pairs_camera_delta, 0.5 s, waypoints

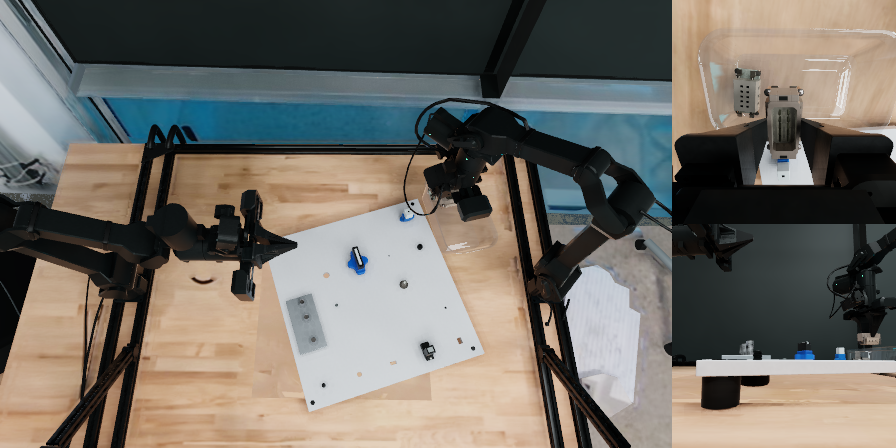R 267 -67 1044, 1 41 91, 23 89 -40, 27. Camera 1030, 0 -42 -91

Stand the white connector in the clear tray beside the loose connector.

position x=+3 y=+14 z=+42 rotation rx=+0.1 ry=+0.2 rz=+0.0 grip=-13
